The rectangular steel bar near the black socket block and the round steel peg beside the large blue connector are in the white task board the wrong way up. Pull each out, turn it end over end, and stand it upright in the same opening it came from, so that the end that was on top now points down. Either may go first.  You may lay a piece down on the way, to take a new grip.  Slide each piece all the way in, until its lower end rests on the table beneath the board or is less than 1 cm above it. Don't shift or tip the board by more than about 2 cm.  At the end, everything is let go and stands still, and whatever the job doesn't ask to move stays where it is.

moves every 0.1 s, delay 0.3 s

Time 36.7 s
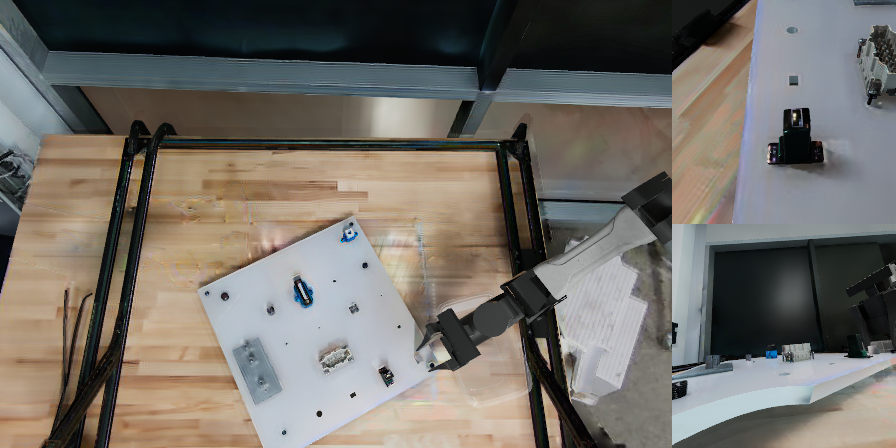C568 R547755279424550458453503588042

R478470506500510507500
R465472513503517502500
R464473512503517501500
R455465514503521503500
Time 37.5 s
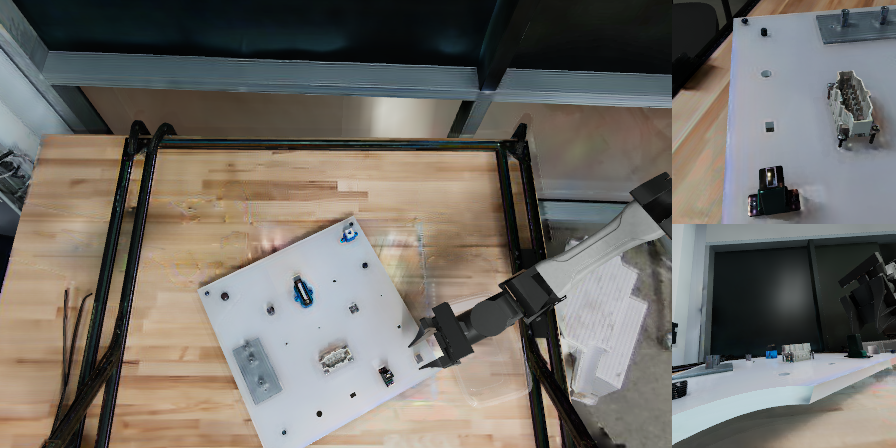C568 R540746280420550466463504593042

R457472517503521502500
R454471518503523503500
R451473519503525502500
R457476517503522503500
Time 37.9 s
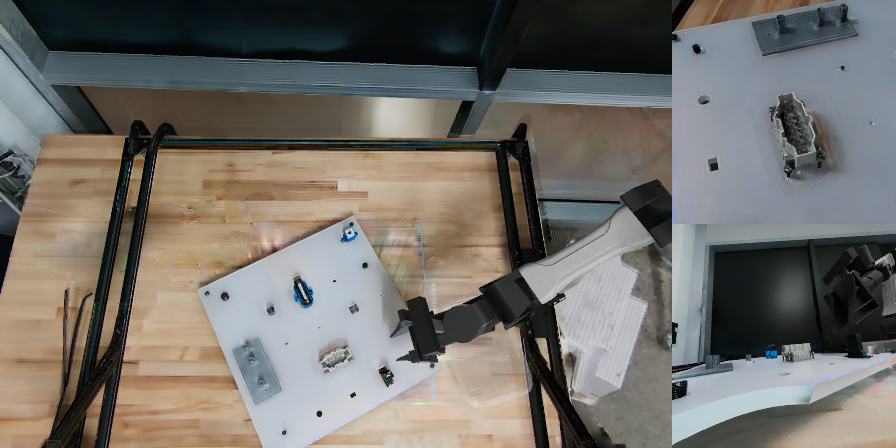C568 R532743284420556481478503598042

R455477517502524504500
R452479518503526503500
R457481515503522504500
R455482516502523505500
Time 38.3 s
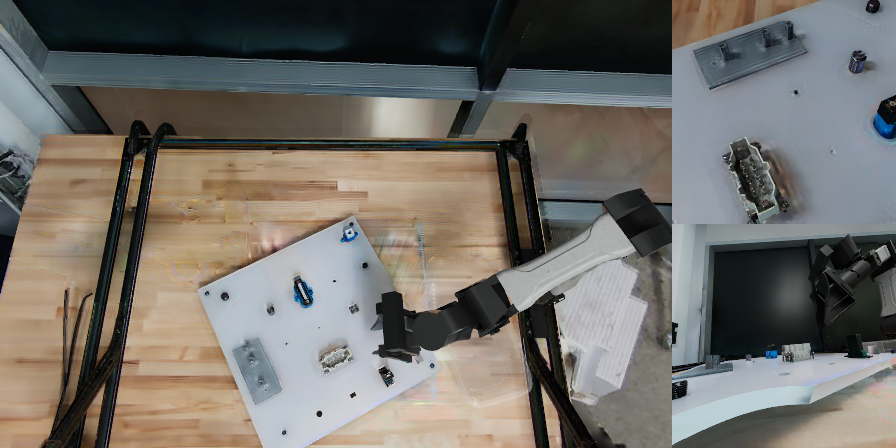C568 R521740288421561498499502600042

R452484516502525504500
R457485514502522506500
R456488514503523506500
R454490514503525505500
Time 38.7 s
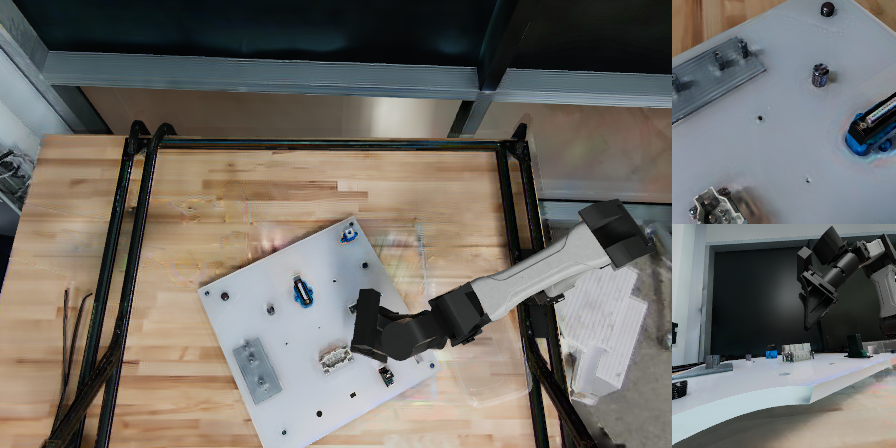C568 R512740290425565513517500598042

R456488512503522507500
R458490513503522507500
R461489514503522506500
R457489512503522507500
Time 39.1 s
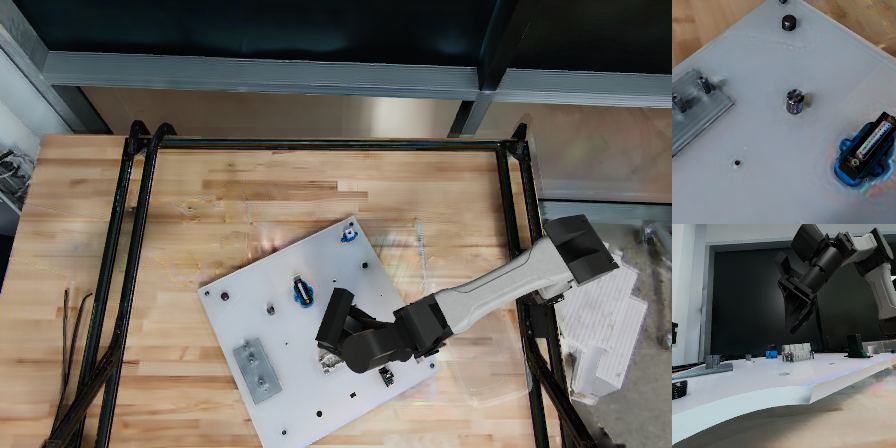C568 R502741291430566527536499593042

R467489512503517508500
R470489511503514508500
R473489511504513507500
R471490511504513506500
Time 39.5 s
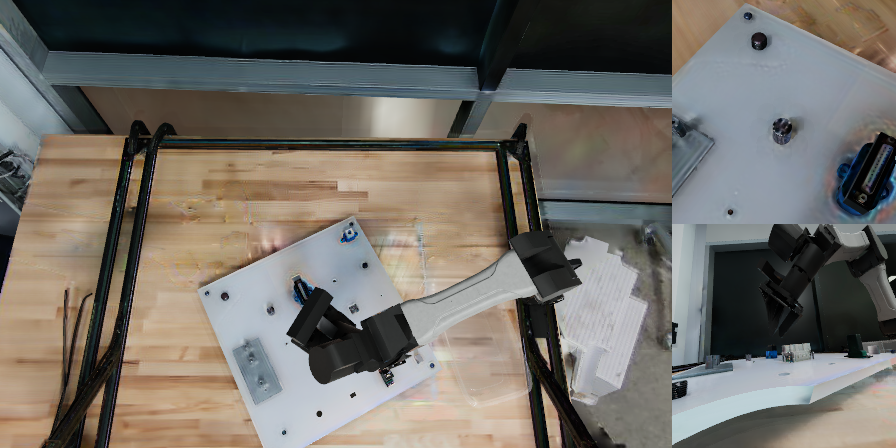C568 R495743292437568538550498586042

R475492511504512506500
R476492511504510506500
R478491510504509506500
R478490510505509505500
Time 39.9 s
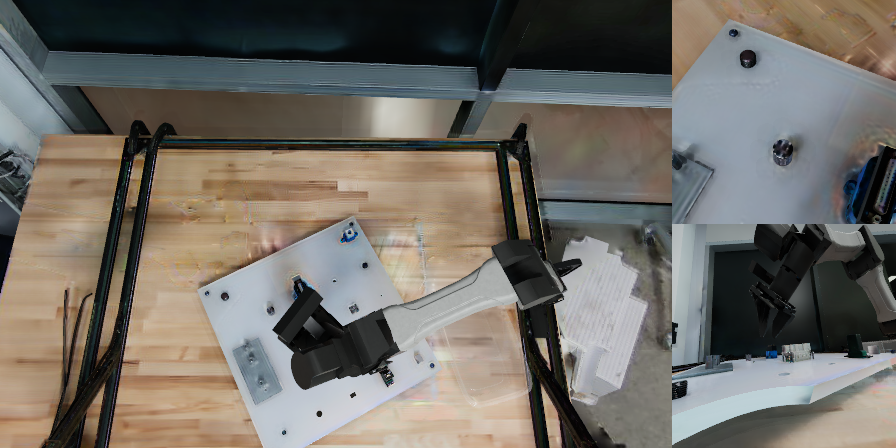C568 R489743293441567545560499580042

R479491511505509505500
R480492510504508506500
R483492511505506506500
R486491510505504505500
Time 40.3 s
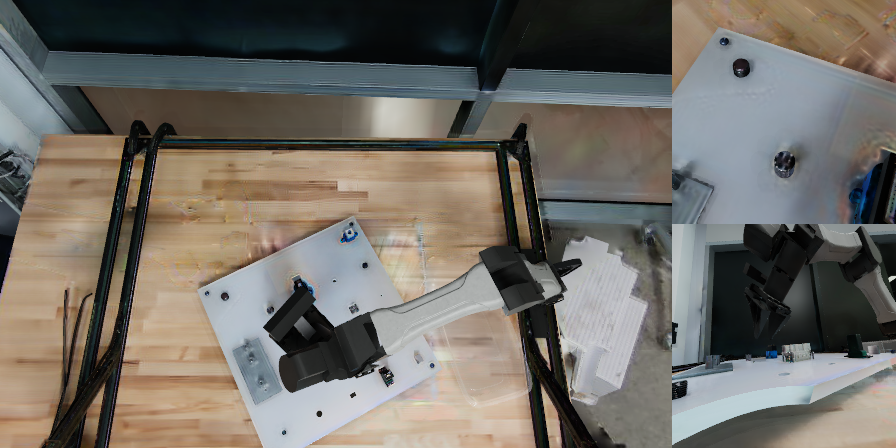C568 R486744293444567549565499576042

R488491510505504505500
R488491510505503504500
R488491510505503504500
R488491510505503504500
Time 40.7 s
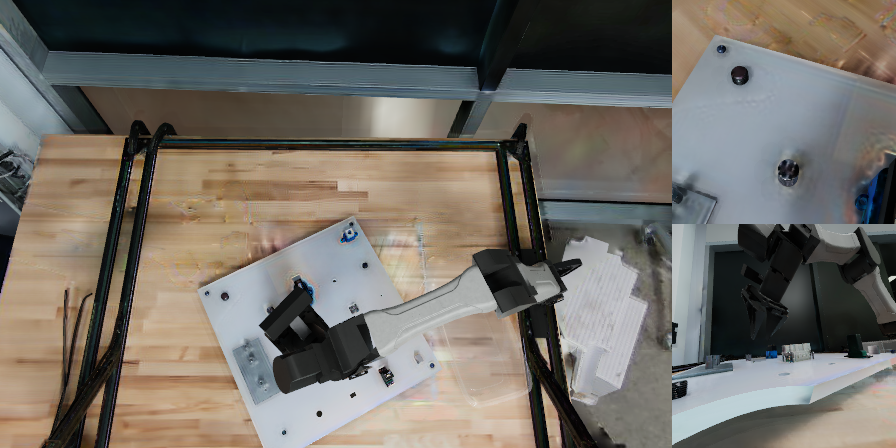C568 R485744293445567550567500574042

R491493509505503503500
R495495506504502502500
R498498503503500501500
hold
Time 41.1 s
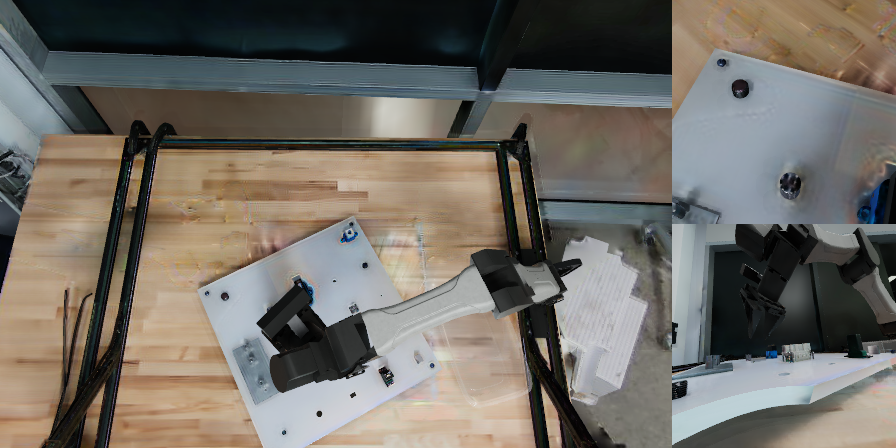C568 R483742295444565552569501572042

hold
hold
hold
hold
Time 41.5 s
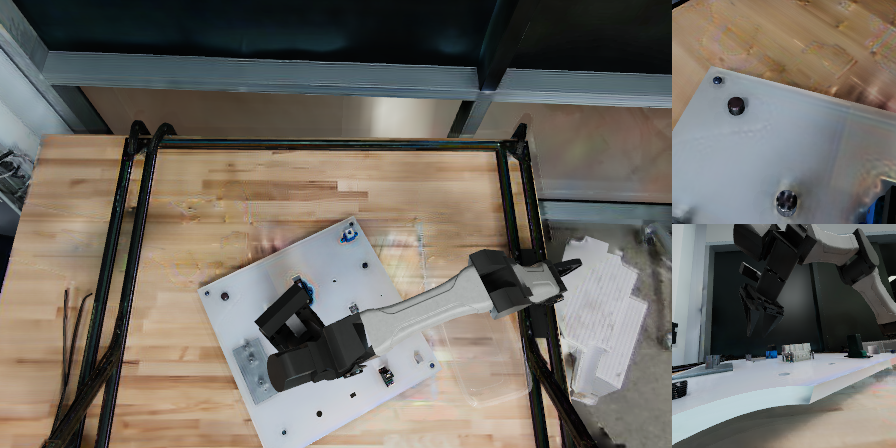C568 R482741296444562555570500572042

R501502499
R502502499
R502502500
R502502500
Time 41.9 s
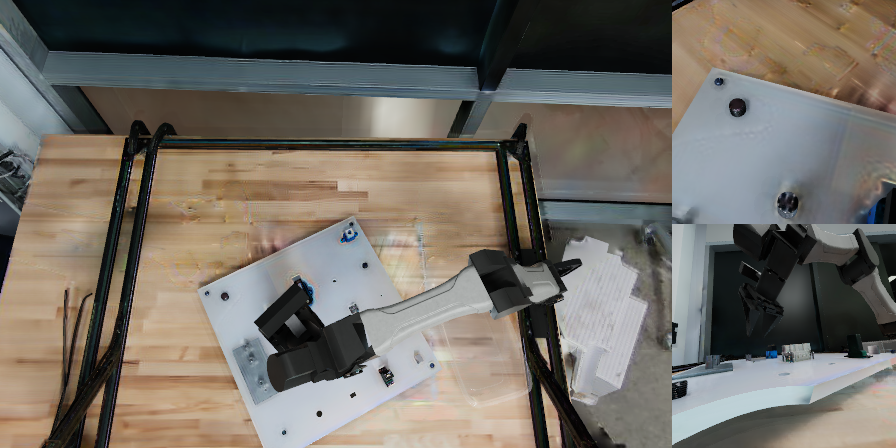C568 R481741296444562555570499572042

R502502500
hold
hold
hold
hold
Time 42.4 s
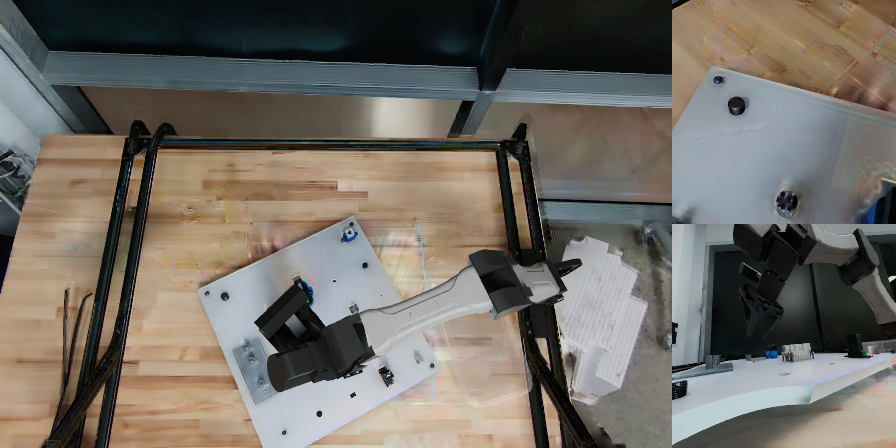C568 R481742296444562555569499572042

R500498499
R500498499
R493508506505499506500
R486518513509499511500
R496515516511500506500
R498508521513501505500
R491500520512501509500
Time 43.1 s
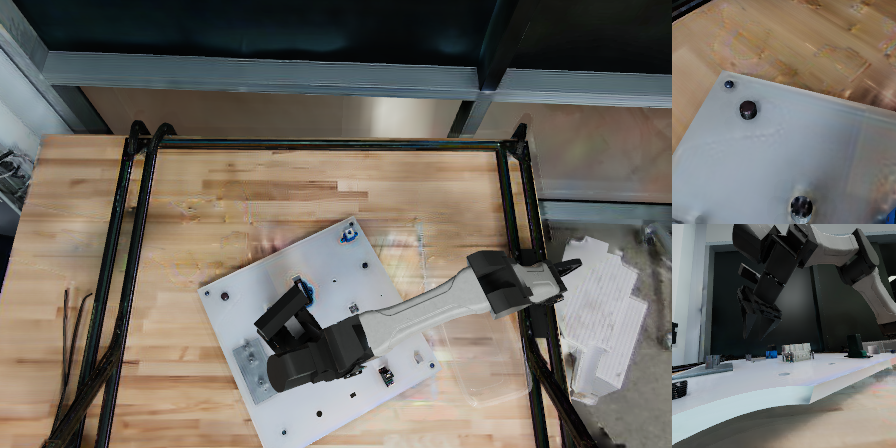C568 R478745295439558554569504573042

R492502521513501508500
R499502520512502503500
R499502518510503501500
R498503515508503501500
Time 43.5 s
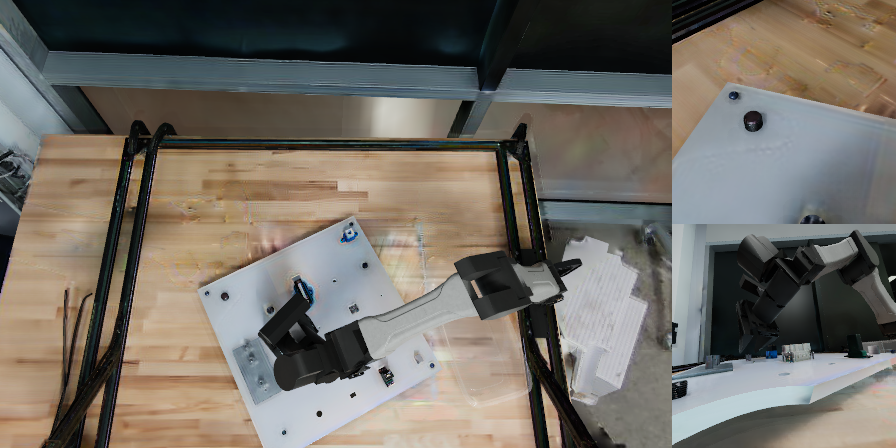C568 R474752299433547557567505574042

R497507514506503501500
R499512514506503500500
R500516513505504498500
R500519512505504497500
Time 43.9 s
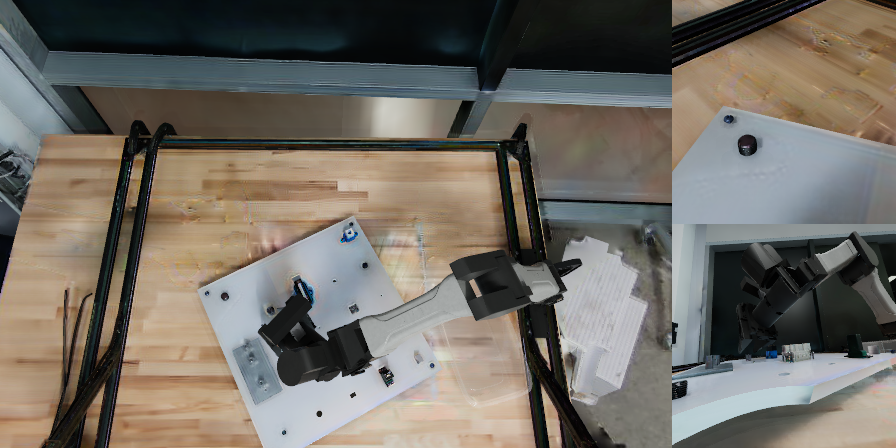C568 R472751302430539560567503575042

R499520512504504498500
R498516511504504499500
R499511509503504499500
R501509508503503498500
